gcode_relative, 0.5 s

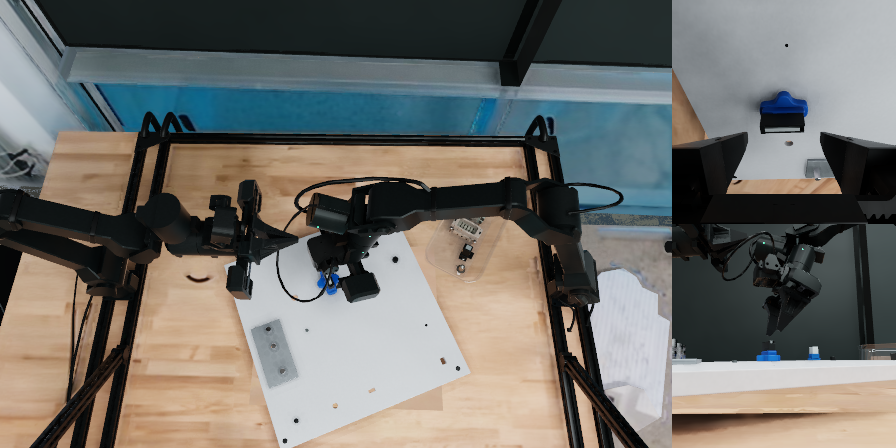R 475 -10 96, 34 14 -93, -36 93 1, 67. Camera 456 314 1014, 2 -42 -91, -100 -3 -1

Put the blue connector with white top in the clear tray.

G91 G1 X9.9 Y3.1 Z-3.0 A-0.1 B-0.5 C0.9 S68.2
